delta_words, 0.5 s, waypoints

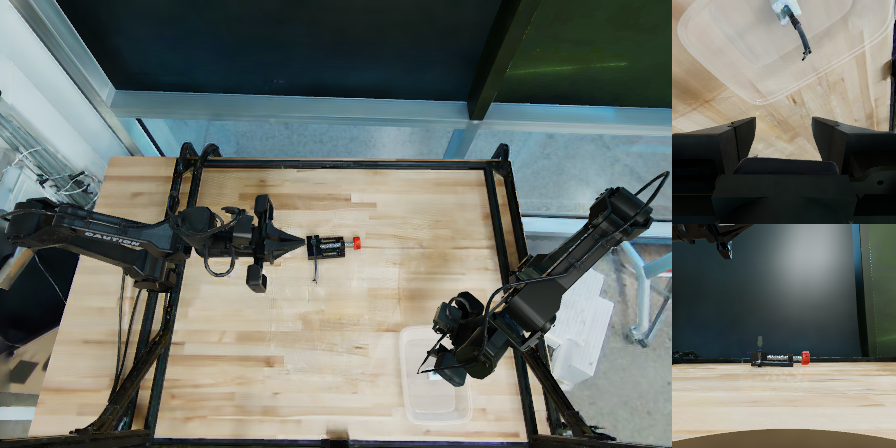R 212 881 135, -49 87 -1, -43 -25 -87, 50. Camera 1031, 0 91 42, 100 0 0

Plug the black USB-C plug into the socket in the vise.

R right 44 down 57 near 50 tipaway 16 ccw 25 tipleft 3 close 7
